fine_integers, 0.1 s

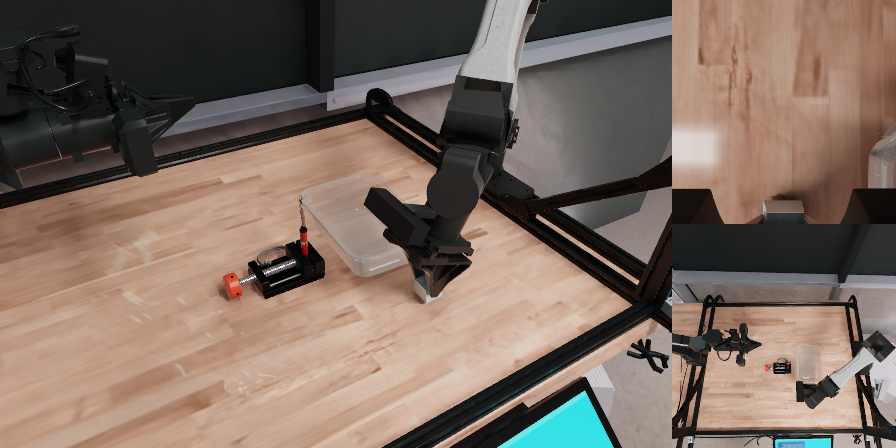R 288 200 27, 38 -3 -93, 0 -100 3, 27. Camera 694 614 541, -41 -69 -59, -86 50 1
28815,19955,2738,30542,115,5991,2691

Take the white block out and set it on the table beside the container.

29941,20560,1739,30551,-343,6752,0
